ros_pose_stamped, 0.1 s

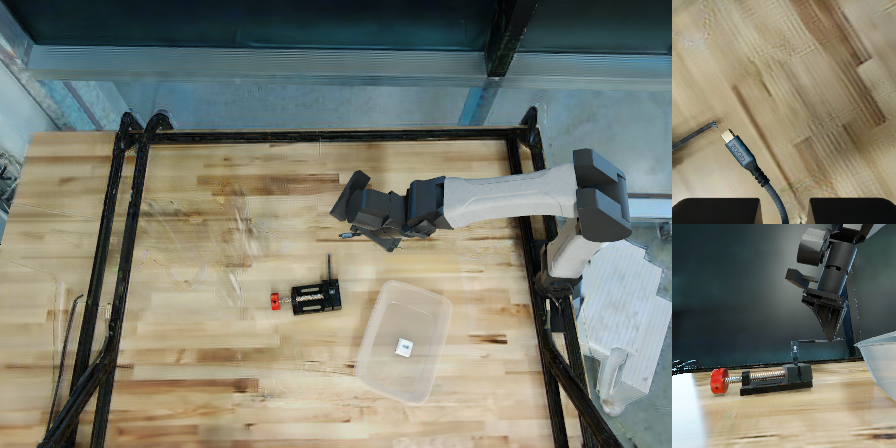R 351 -81 88, 34 -34 -88, -51 -85 13, 2. Camera 444 312 1067, 0 -40 -92, -100 1 0
pose: {position: {x: 0.3508, y: -0.0812, z: 0.0878}, orientation: {x: 0.938, y: -0.243, z: 0.213, w: 0.127}}
gripper: {position: 0.0023}

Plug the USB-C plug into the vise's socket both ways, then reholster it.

pose: {position: {x: 0.3549, y: -0.1067, z: 0.0595}, orientation: {x: 0.897, y: -0.366, z: 0.194, w: 0.155}}
gripper: {position: 0.0000}
